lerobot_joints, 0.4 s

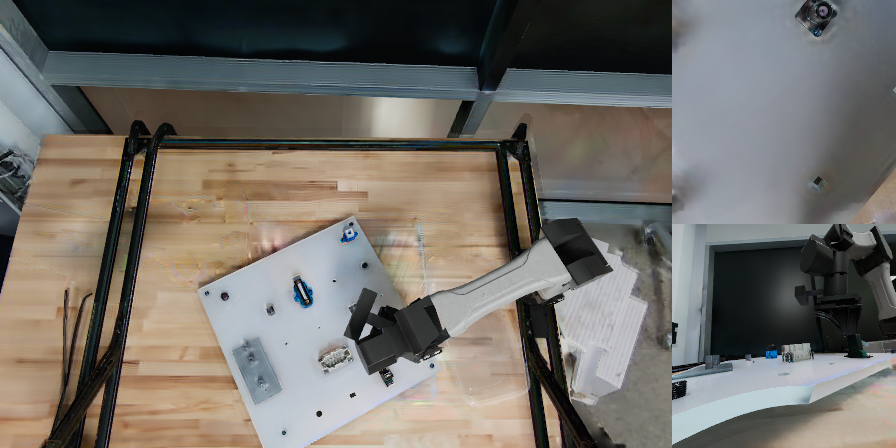R joints 24 106 81 -66 12 47, 282 122 83, 7 -18 -98, -39 -91 14, 13. Camera 452 269 1052, -2 -38 -93, -100 0 2
{"j1.pos": 23.9, "j2.pos": 105.6, "j3.pos": 81.5, "j4.pos": -66.3, "j5.pos": 11.5, "j6.pos": 46.5, "grip.pos": 18}

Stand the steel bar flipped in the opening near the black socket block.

{"j1.pos": 31.4, "j2.pos": 94.8, "j3.pos": 71.4, "j4.pos": -55.9, "j5.pos": 21.8, "j6.pos": 34.1, "grip.pos": 0}
